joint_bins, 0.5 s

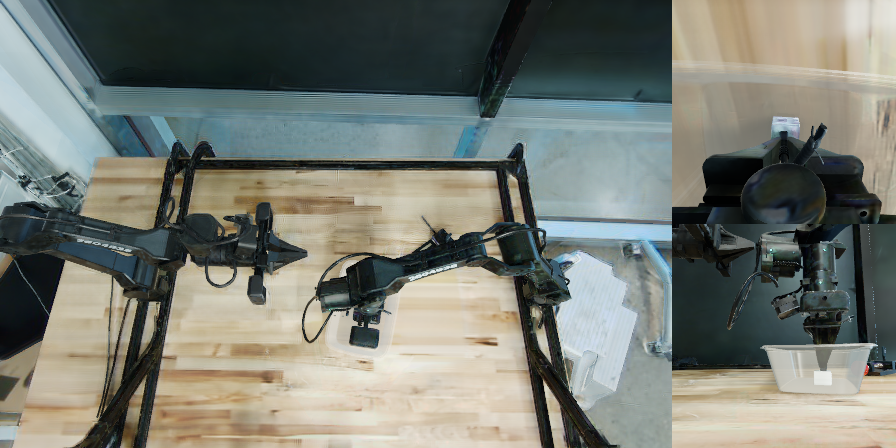R joints 8 125 93 -59 0 16, 405 53 41, 0 0 -100, 14 99 0, 6. Camera 467 305 1048, 1 -43 -90, -100 -2 -1

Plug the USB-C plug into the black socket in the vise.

117 99 139 83 130 82 0
